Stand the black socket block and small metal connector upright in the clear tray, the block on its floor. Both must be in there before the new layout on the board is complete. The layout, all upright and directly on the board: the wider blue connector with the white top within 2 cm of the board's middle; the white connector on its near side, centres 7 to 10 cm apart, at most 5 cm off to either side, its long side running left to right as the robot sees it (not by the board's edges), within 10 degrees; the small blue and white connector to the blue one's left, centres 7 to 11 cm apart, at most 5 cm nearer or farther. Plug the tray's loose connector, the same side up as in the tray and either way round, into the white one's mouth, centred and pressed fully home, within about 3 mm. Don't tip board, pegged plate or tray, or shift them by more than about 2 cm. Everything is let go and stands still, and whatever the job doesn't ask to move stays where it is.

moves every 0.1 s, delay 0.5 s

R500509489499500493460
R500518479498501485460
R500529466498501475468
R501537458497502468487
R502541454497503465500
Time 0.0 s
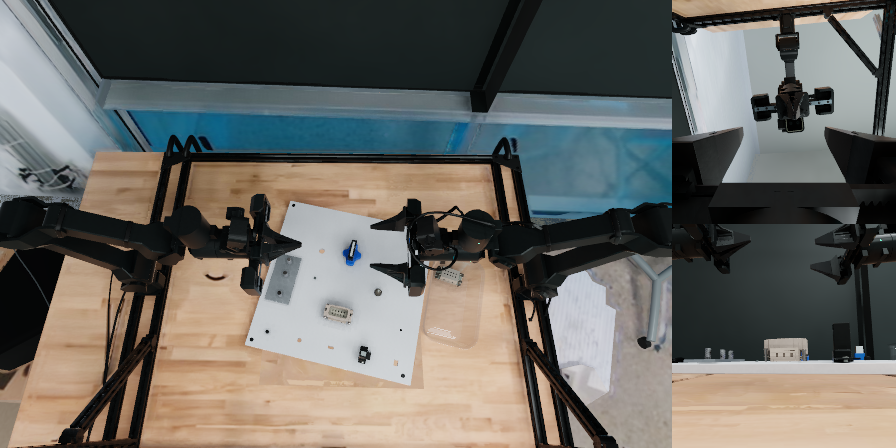C565 R517693324400508505494492400080

R502542453497502464500
R502540453498502464500
R503540453498503464500
R502541456499503465500
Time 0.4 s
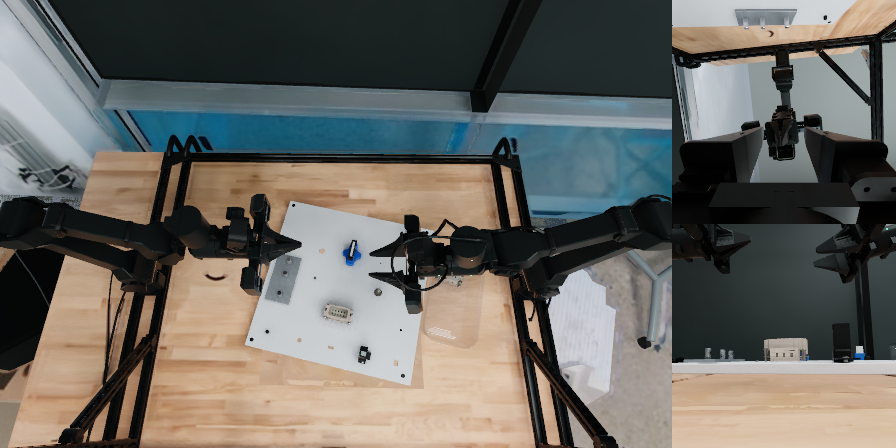C565 R517701314405532506491492401038

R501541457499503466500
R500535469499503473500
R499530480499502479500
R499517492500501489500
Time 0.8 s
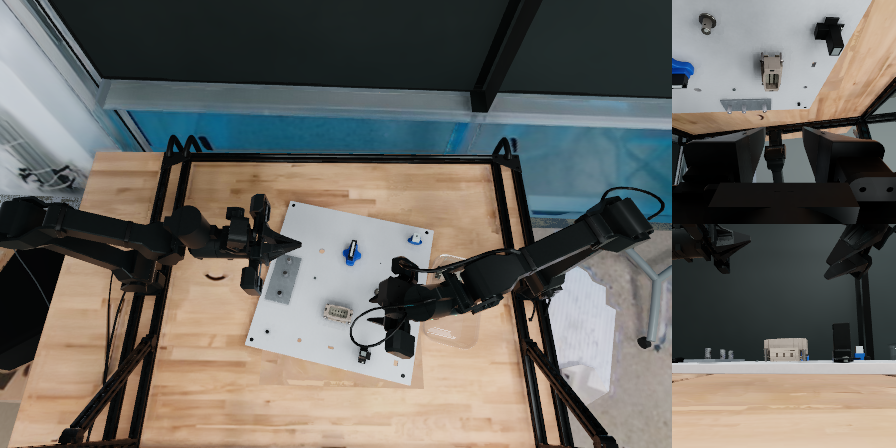C565 R518717295432573506484493402036

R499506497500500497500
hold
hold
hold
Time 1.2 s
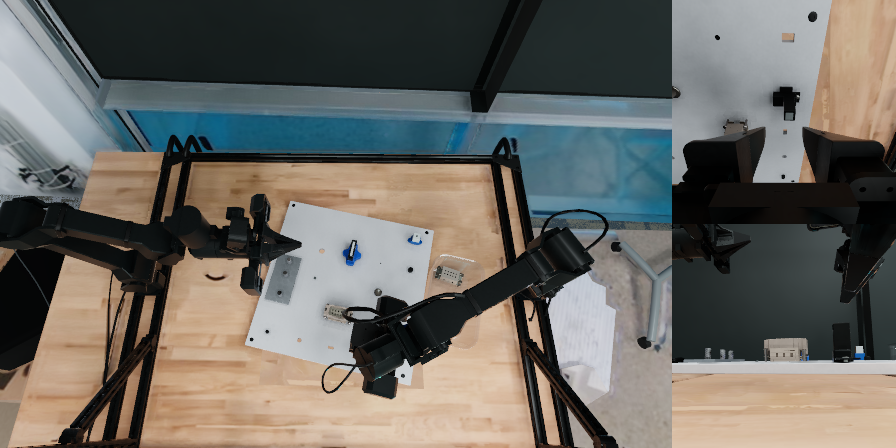C565 R518732281469595506478499403036

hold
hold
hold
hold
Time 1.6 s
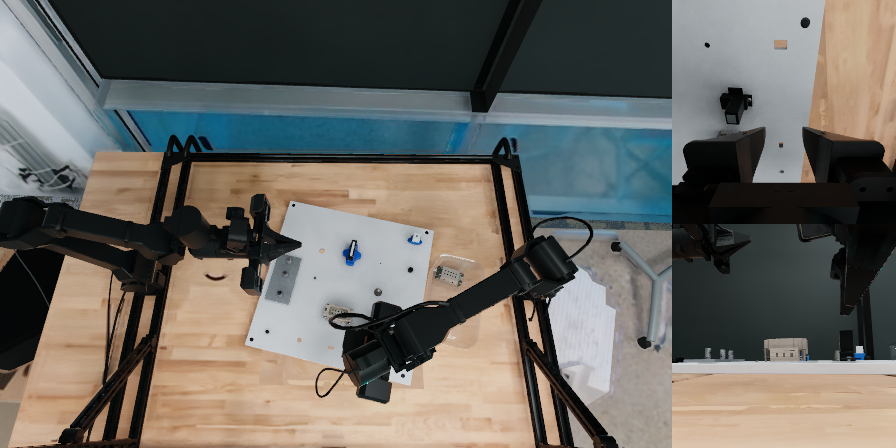C565 R518735279474596506477500403036

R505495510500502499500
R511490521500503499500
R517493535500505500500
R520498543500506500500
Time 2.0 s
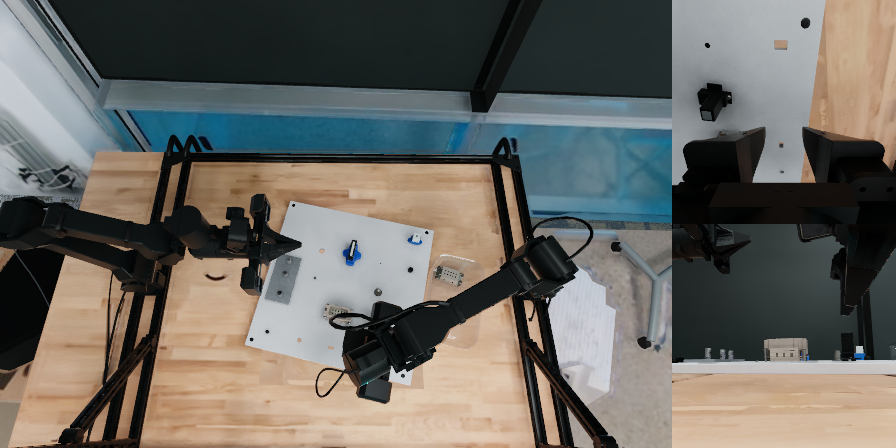C565 R518735279474596506477500403036

R515507534500505500500
R507513522500504500500
R502509509
R501503504
hold
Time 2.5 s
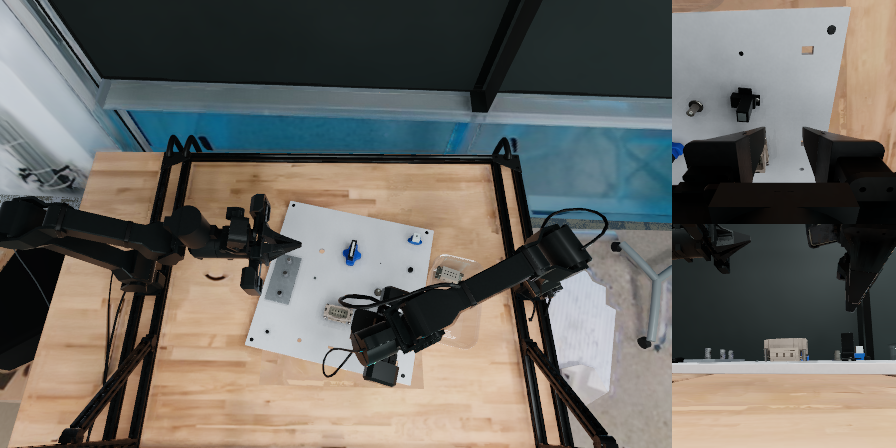C565 R523732289475597508472500404036

hold
hold
R497513500
R493526501
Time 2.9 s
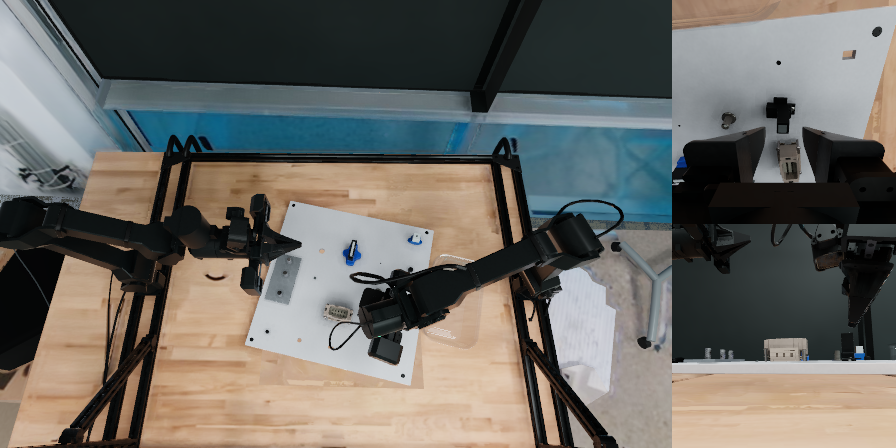C565 R526735297475597509467500406036

R493526502
R495518502
R497508501
R499503500
hold
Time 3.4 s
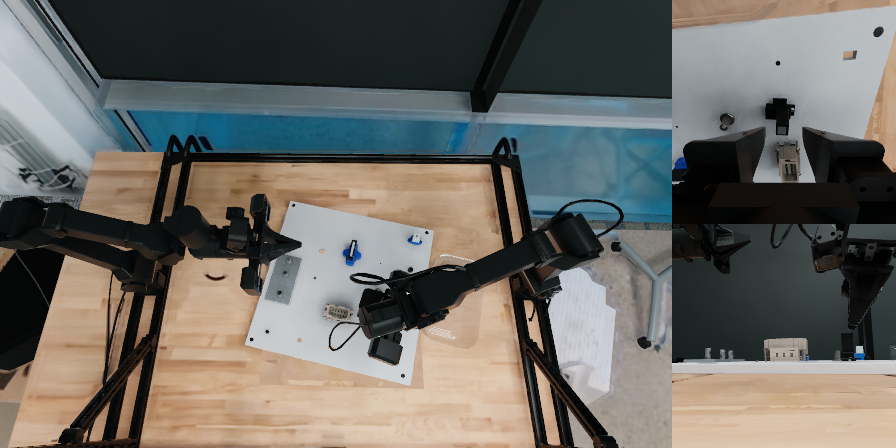C565 R526738297475596509467500406036

hold
R500501500501500500464
R500501500501500500464
R500500500500500500477
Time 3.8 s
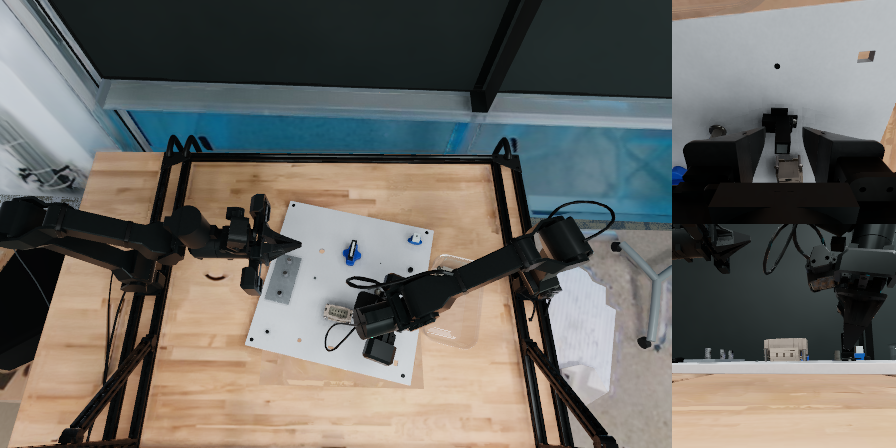C565 R524744298475597509467500406036

R500500500500500500487
R500500501500500500487
R500500500500500500487
R501489500
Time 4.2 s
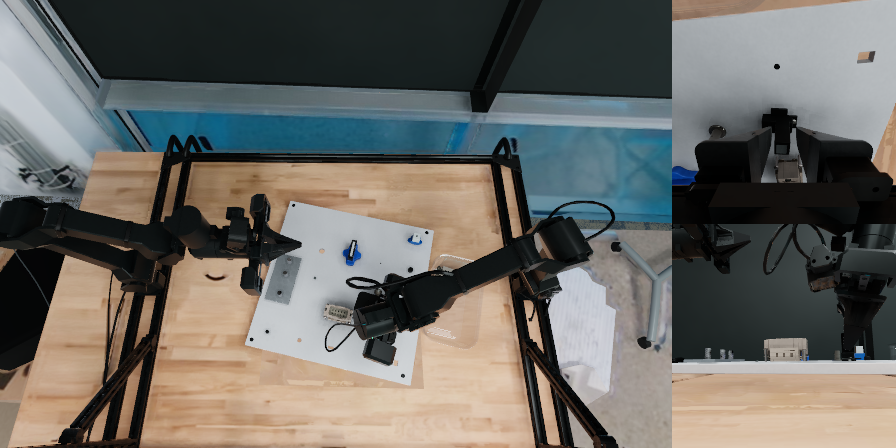C565 R524744298475596509467500405018

R501478500
R507473500
R514476500
R510487500
R504495501
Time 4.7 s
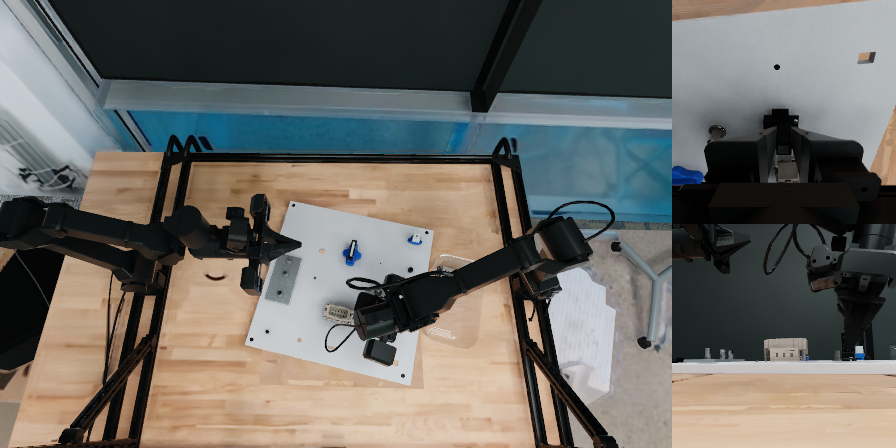C565 R524744298475596509467501405013

hold
hold
hold
R512497500
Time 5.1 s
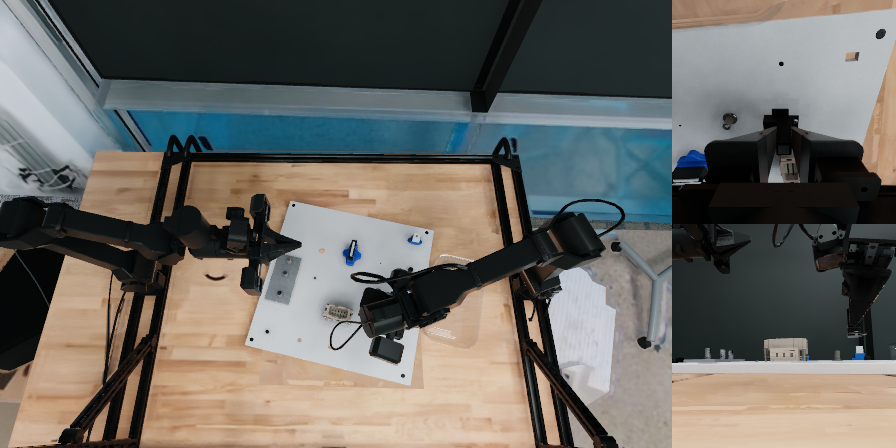C565 R527735297475596509468501405013

R526493499
R545494499500499499490
R556498500499498499490
R561505500
R561511500500498500490
R547523500
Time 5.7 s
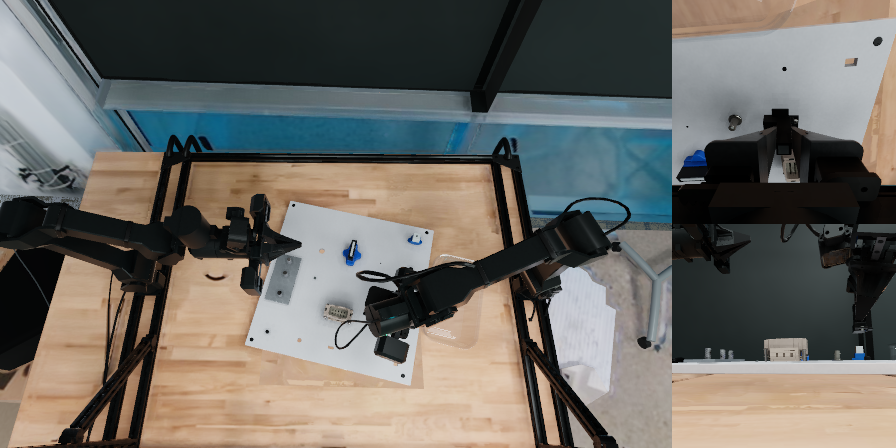C565 R531733297475596509468501405013

R532533500
R515537500
R504536499
R499525499
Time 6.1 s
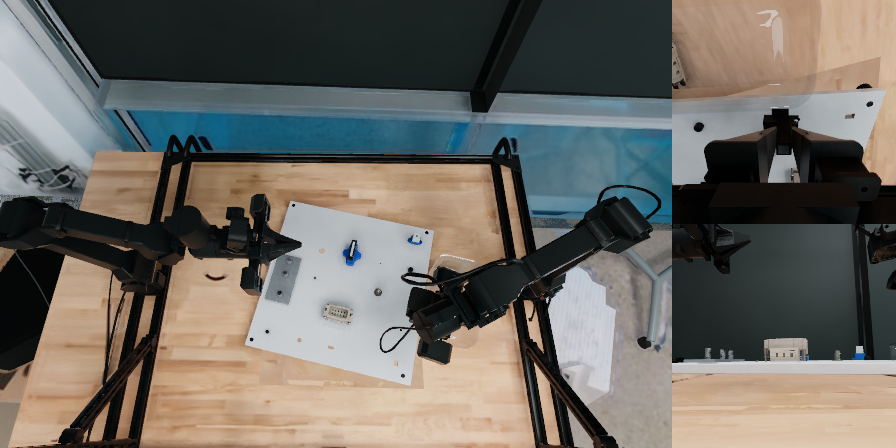C565 R552733296475597508470500405013

R499516500
R499507500
R500503500
hold
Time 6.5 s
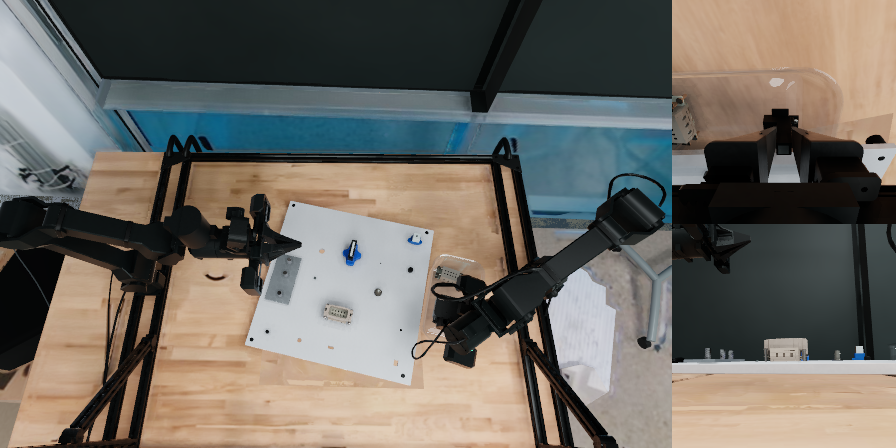C565 R564745296475596508471500404013

hold
R501500500500499499523
R500500500500499499523
R500500500500500500519
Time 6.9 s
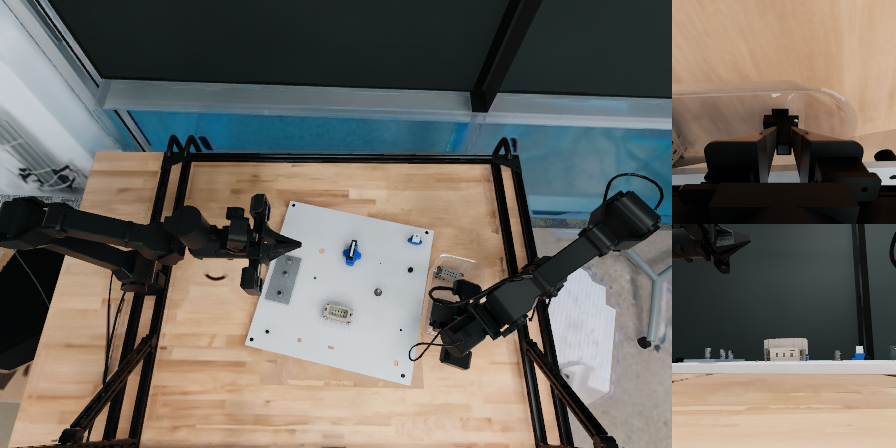C565 R564751296474596508471500404013

hold
hold
hold
hold
R500484500
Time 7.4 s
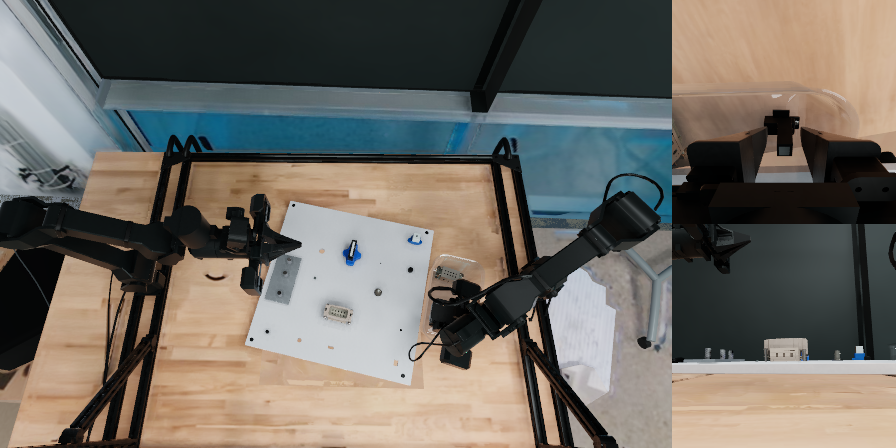C565 R564751296475597508471501404033

R500469500
R487464507
R477468514
R457478523
R445487529
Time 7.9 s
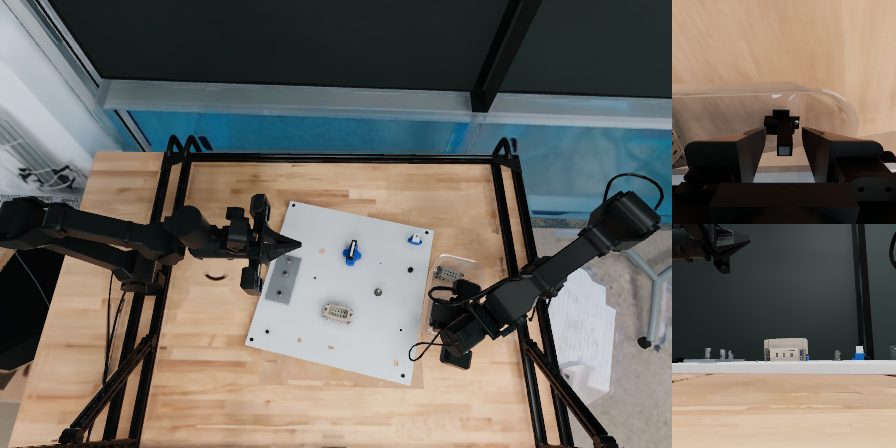C565 R564750296475596508471500404034

R438496534501499501500
R438500532
R453509525
R465513517
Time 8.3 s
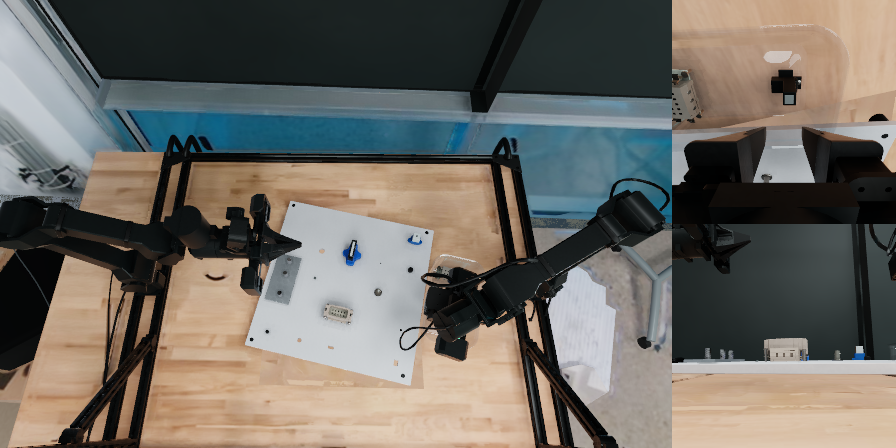C565 R557738300475597508470500405034

R483510507
R494503502
hold
hold
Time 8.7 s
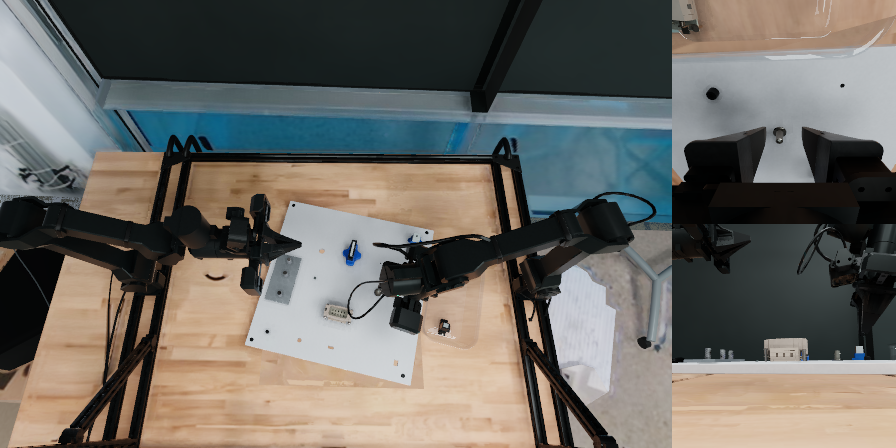C565 R535737313475596508471501404034

hold
hold
R496509500
R493518501
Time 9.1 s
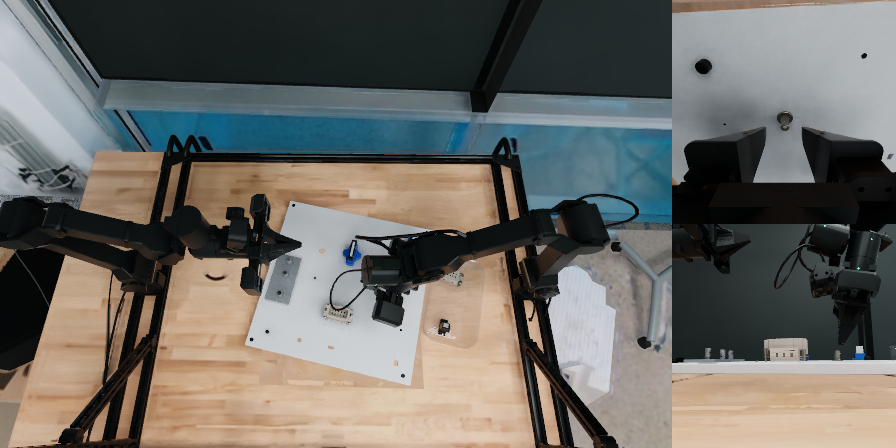C565 R529740316475597508472500404034

R495519501
R497514501
R499507501
R499503500
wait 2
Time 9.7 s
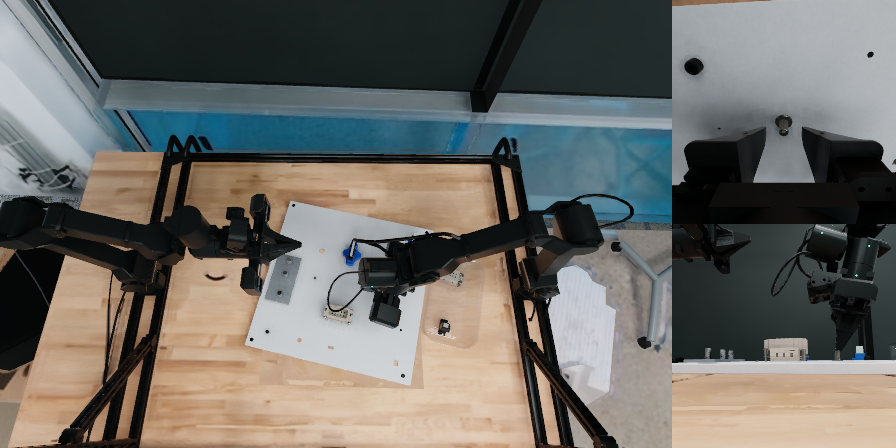C565 R527744316475597508471500404034

hold
hold
R500500500500500500465
R500500500500500500465
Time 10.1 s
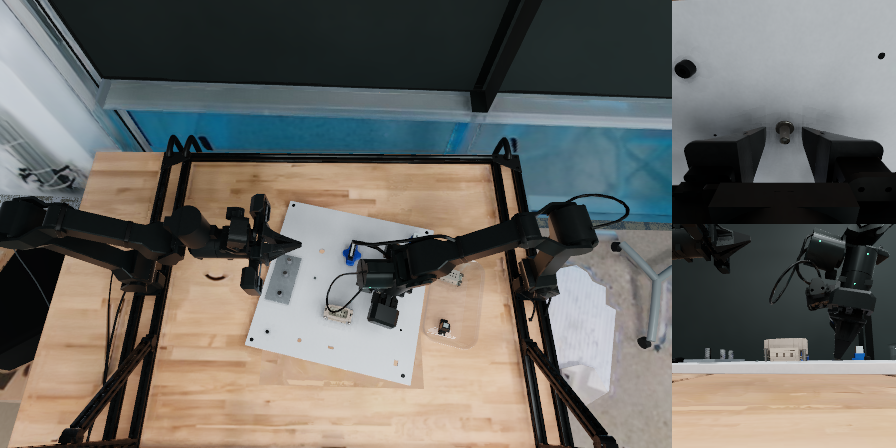C565 R527747317475597508471500404034

R500500500500500500477
R500500500500500500482
R500500500500500500482
R500500500500500500482
R501489500
R502478500
